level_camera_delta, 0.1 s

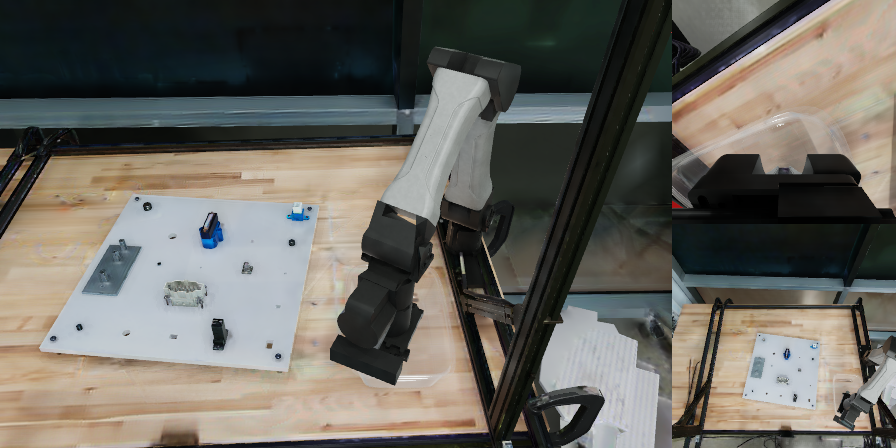R 91 706 541, 0 100 1, -90 0 43, 14. Camera 727, 0 66 75, 100 0 0

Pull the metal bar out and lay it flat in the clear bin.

R501500499500501500496
